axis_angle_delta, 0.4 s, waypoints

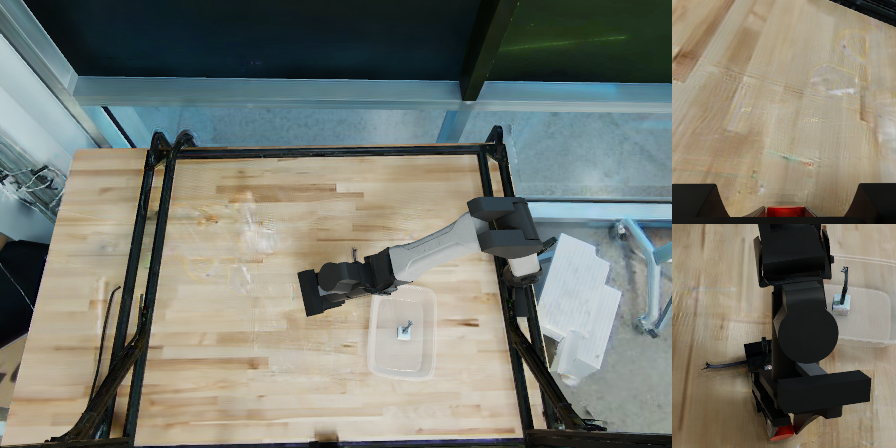R 486 43 29, 73 0 -69, 22 -95 23, 31. Camera 446 319 1074, -1 -40 -92, -100 1 0

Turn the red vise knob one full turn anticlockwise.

position: -0.6 0.4 0.1; rotation: 0.96 0.26 0.07 24.3; gripper: 1.8
